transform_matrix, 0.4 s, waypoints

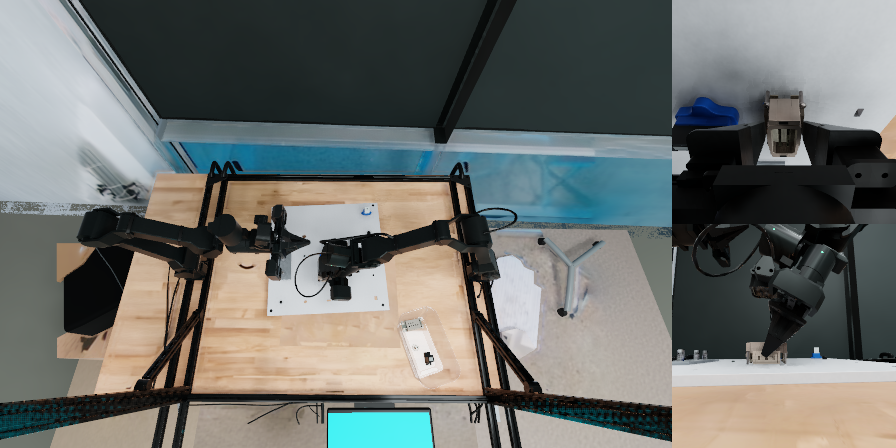R 487 24 52, 49 3 -87, -7 100 -1, 33. Camera 463 303 1044, 0 -42 -91, -100 -2 0
matrix: -0.866 -0.069 0.495 0.487 -0.063 0.998 0.030 0.024 -0.496 -0.005 -0.868 0.052; gripper: 0.033

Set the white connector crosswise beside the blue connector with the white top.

matrix: -0.866 -0.069 0.495 0.487 -0.063 0.998 0.029 0.024 -0.496 -0.006 -0.868 0.062; gripper: 0.000
